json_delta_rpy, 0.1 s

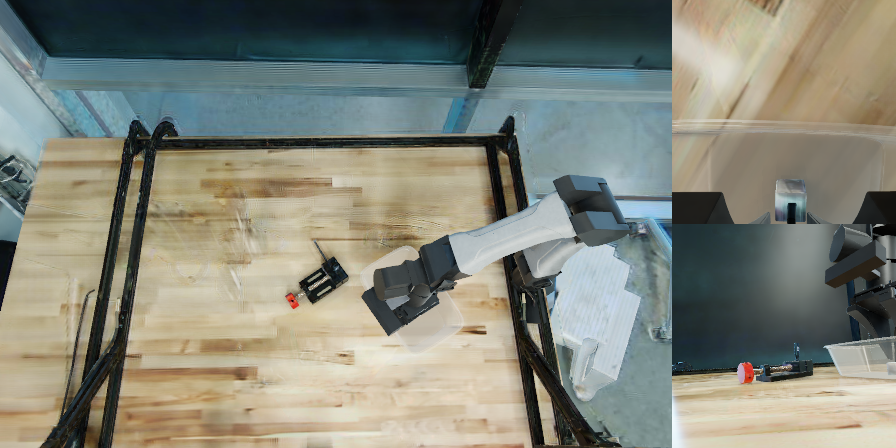R 254 52 41, 16 12 -98, 53 -84 -2, 30. Camera 441 317 1080, -1 -39 -92, -100 1 1

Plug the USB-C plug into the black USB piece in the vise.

{"arm": {"grip": 0.38}}
